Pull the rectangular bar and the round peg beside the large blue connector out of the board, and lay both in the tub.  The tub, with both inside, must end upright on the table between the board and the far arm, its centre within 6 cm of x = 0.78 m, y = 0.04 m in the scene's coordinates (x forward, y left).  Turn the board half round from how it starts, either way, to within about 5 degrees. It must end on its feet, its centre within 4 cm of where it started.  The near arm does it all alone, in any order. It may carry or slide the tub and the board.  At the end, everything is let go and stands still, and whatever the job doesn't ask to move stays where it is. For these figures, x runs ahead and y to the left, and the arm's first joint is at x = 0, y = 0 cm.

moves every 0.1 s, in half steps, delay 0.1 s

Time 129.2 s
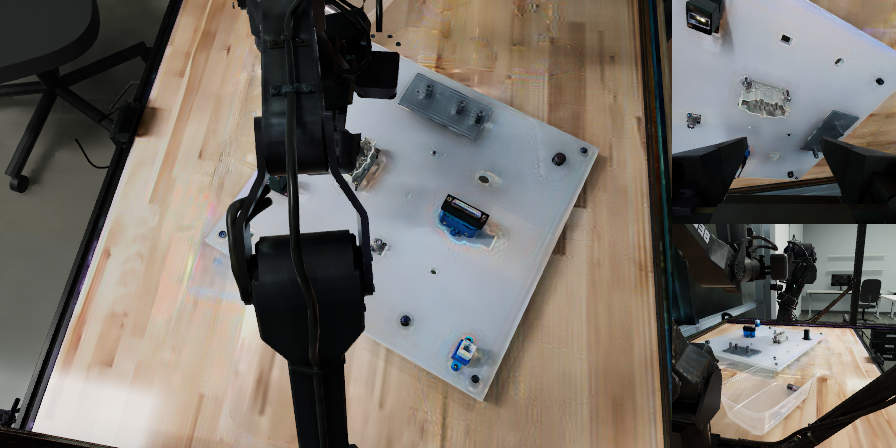C567 R511648344540591507513487598075

R496512472496522522500
R500520476494530528505
R498522488496530528505
R498524498496524522500
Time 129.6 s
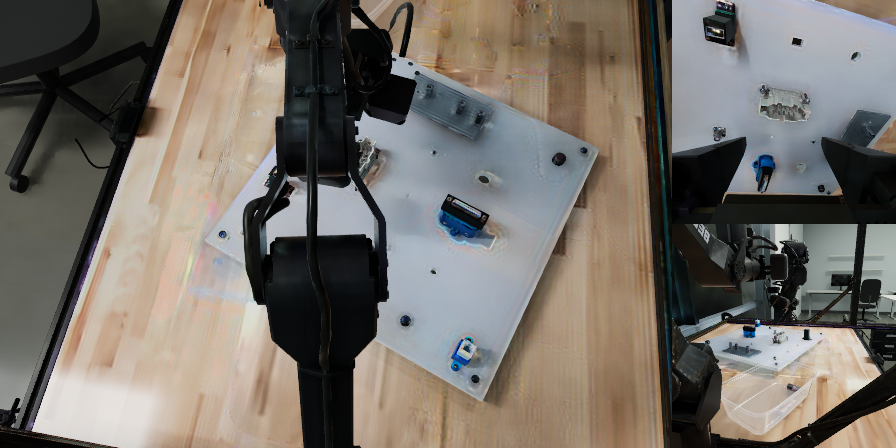C567 R510651340526597498532494595079

R498520506498518516500
R498514506498514512500
R498512506498512512500
R500508504498508508500
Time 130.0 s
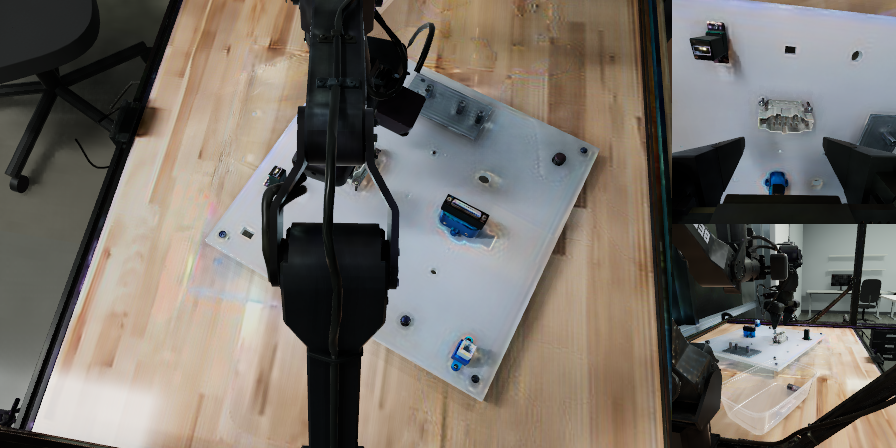C567 R510654342516598494543499590079

R500508504500506506500
R498510502500508508500
R498512502498510510500
R498510504498508508500
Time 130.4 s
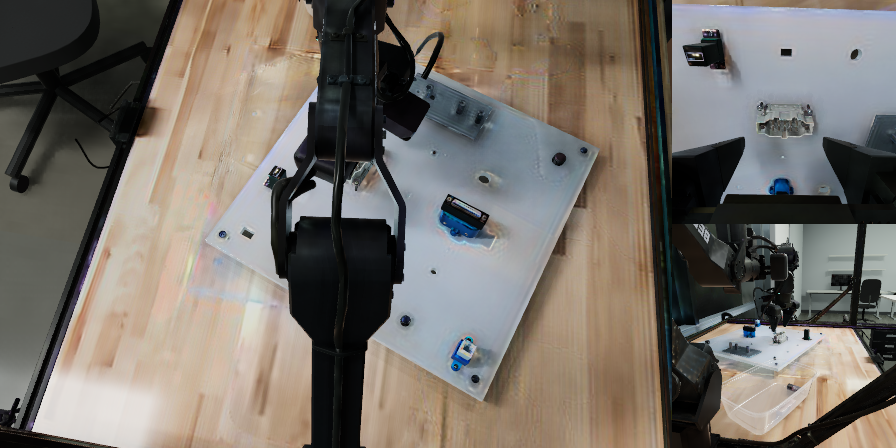C567 R510657342510599492549502587079

R500504502
hold
hold
hold
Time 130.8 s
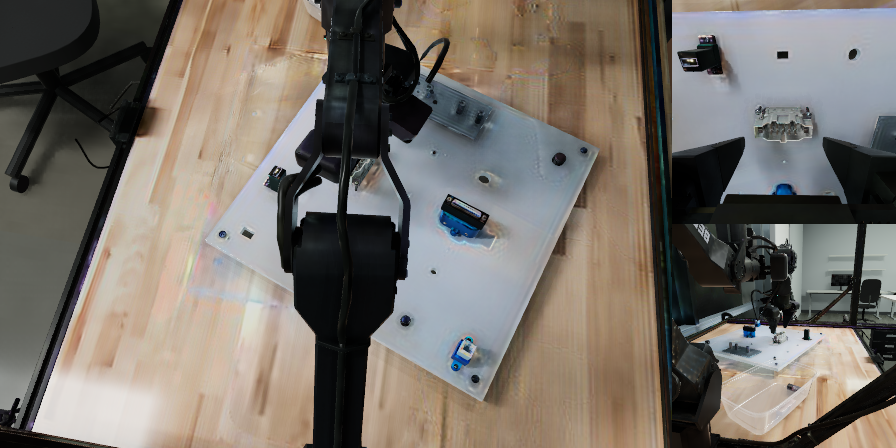C567 R510657342509599492550503587079

R498512500504500508500
R498524502508500514500
R498530502508500514500
R500526502506500508500
R500522502
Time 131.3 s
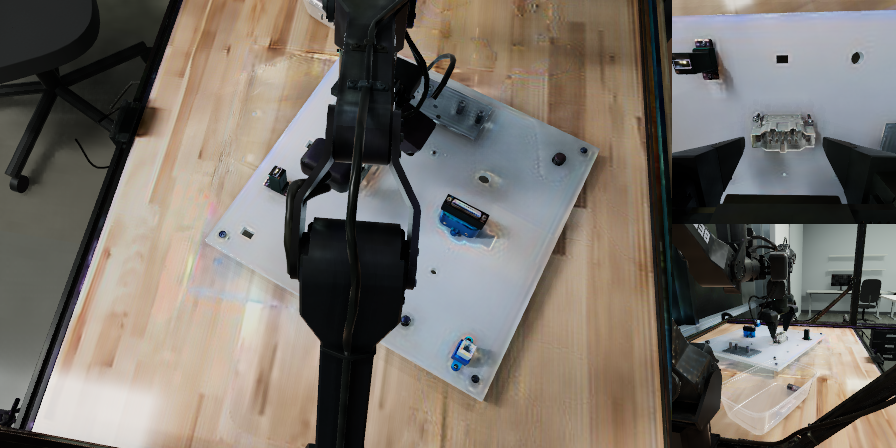C567 R510663342501600496550503587079

R500514502
R500512500
R500512500
R500514500
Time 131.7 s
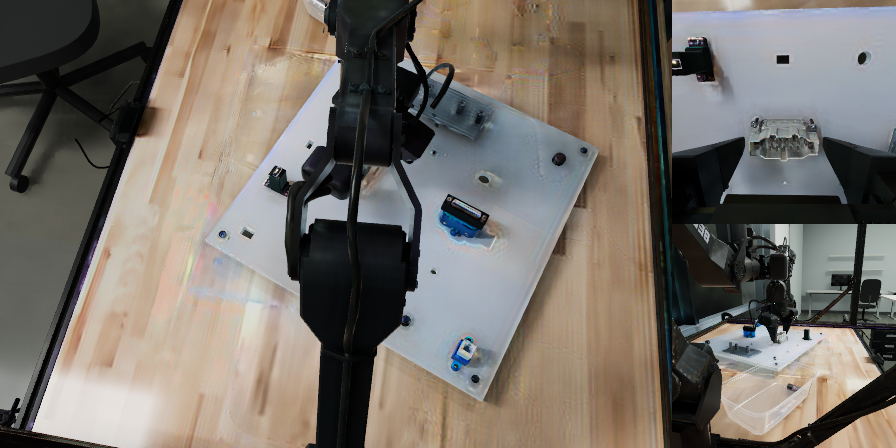C567 R510665342501600496550503587079

R500512500
R500512500
R500510500
R500506500500500502460
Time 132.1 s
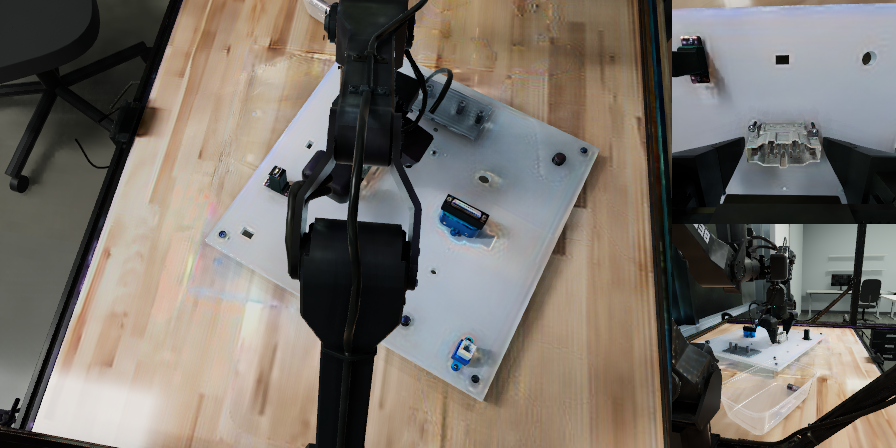C567 R510667342501600496550503587073

R500502500500500502460
R500500500500500500460
R500500500500500500460
R500500500500500500460
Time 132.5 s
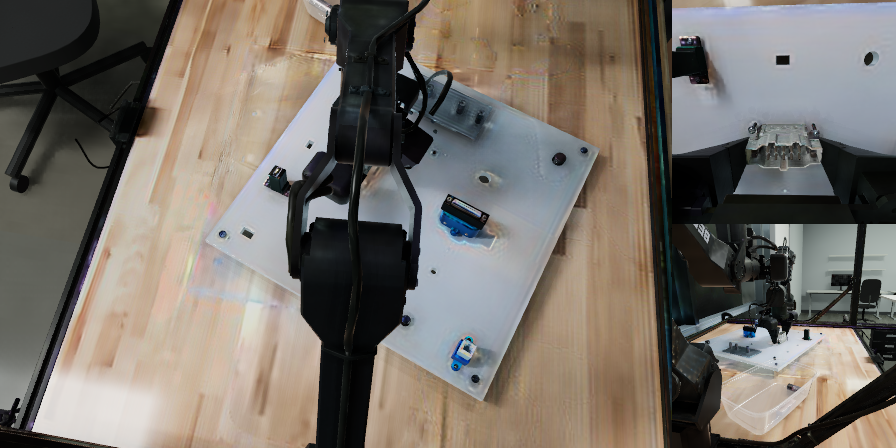C567 R510667342500600496550503587064

R500500500500500500460
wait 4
R500484500
R500468500
R498472498502494500490
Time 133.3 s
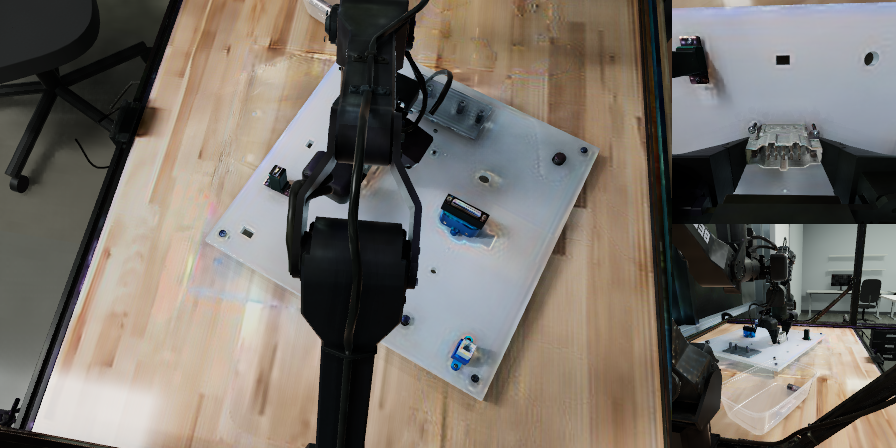C567 R510666342500600495550504586064

R496478490502488500490
R492488478502480498490
R490490472502472498490
R489490460502464498490
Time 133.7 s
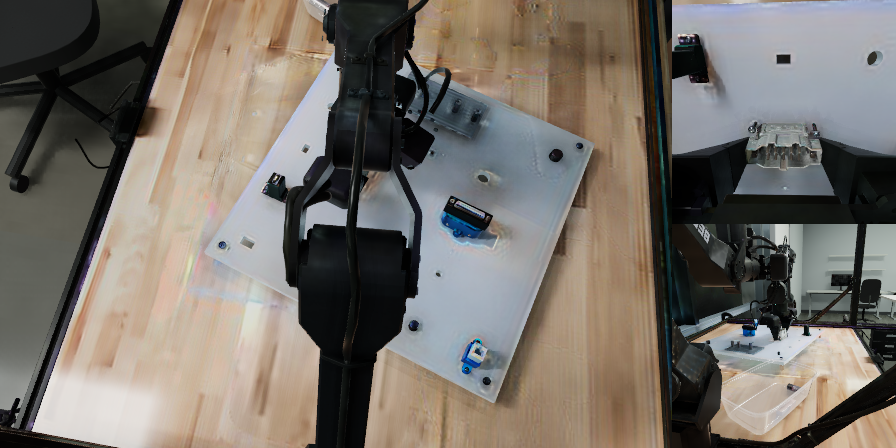C567 R509665337501600494540505592064

R489492454502460496490
R491492448502458496490
R493492450504458496490
R497492450504460496490
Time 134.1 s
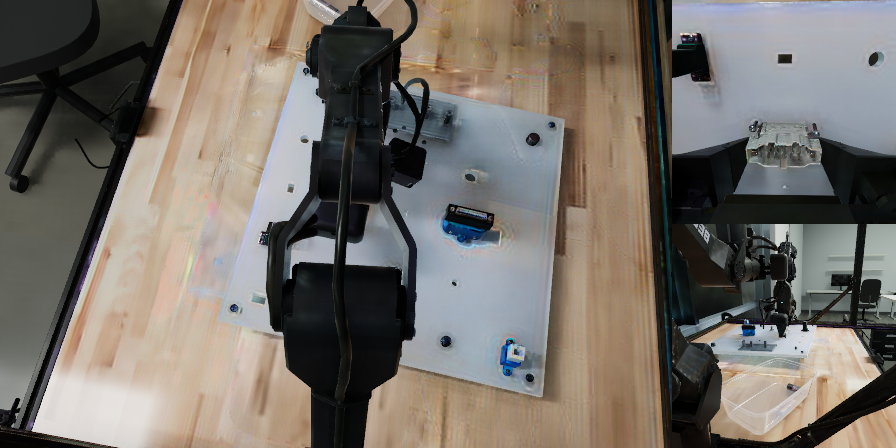C567 R506664326503600494513506599064

R497492450502460496490
R499492454502458496490
R503492458504458496490
R507492464504458496490
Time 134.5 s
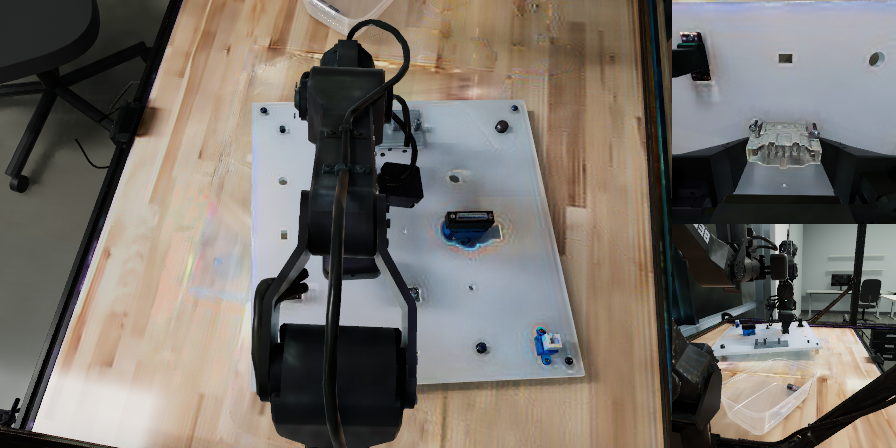C567 R506664316505600495484505599064

R507492470504458496490
R510492476504458496490
R512494482504458498490
R514494482504458498490
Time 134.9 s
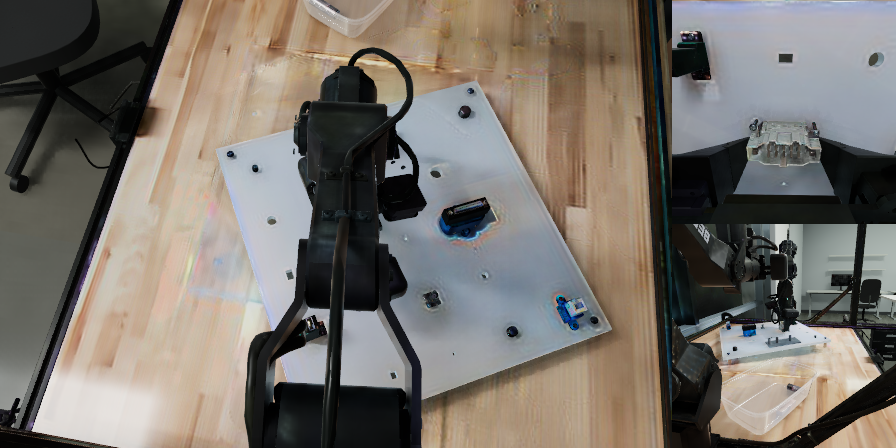C567 R508663309507600498457505590064

R516494484506458496490
R518494484506460496490
R518492486506460498490
R520492488506458498490
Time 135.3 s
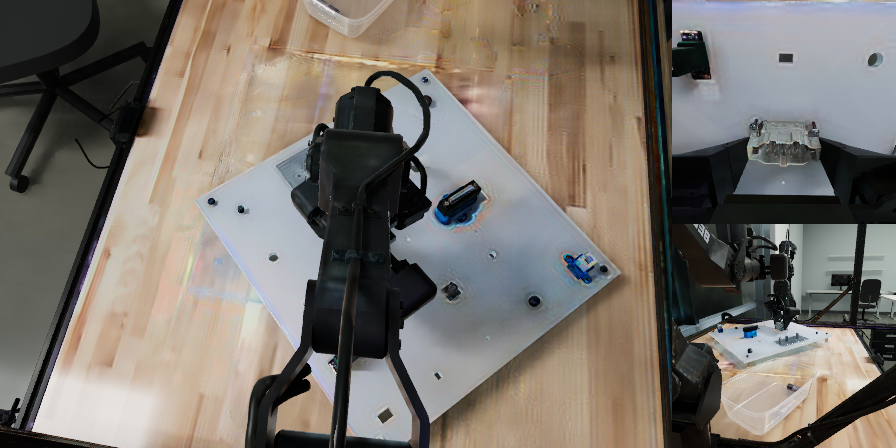C567 R511663305507600502434503575064

R520492490506458498490
R522492492506458498490
R524492494506458498490
R524492494506458498490
